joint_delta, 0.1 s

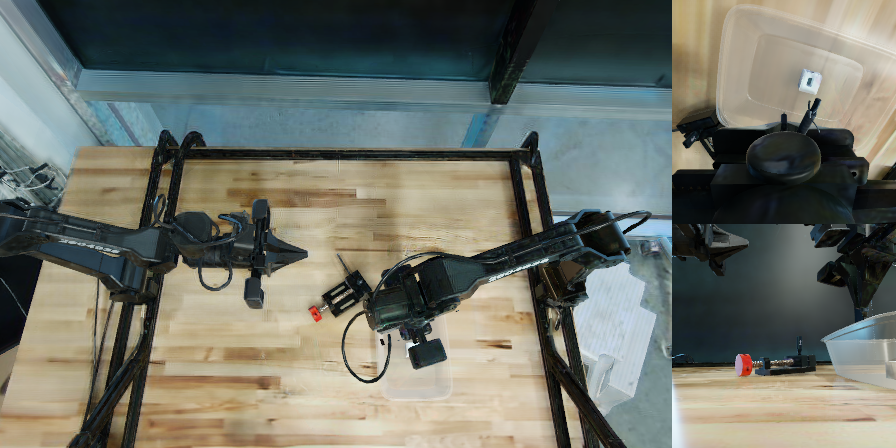R joints 15 103 83 -63 -1 -2, 345 93 111, 11 5 -99, -29 96 1, 6. Camera 478 300 1025, 0 -42 -91, -100 -1 0

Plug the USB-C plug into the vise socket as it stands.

R541483444539509595494
